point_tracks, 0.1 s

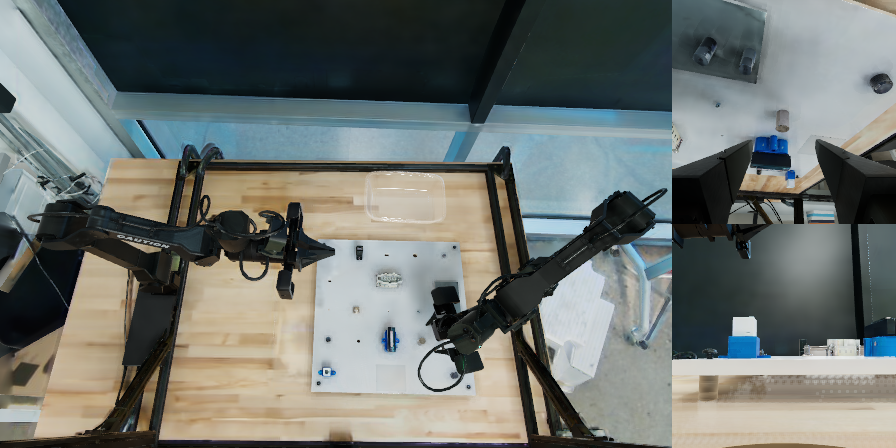R 229 261 953, -48 46 75, 23 89 -40, 58. Camera 1059, 1 -42 -91
0: (472.9, 322.5, 0.863)
1: (429.7, 320.5, 0.969)
2: (440.5, 354.1, 0.938)

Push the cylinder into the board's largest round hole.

0: (485.9, 317.9, 0.837)
1: (440.1, 315.8, 0.943)
2: (452.0, 351.4, 0.910)
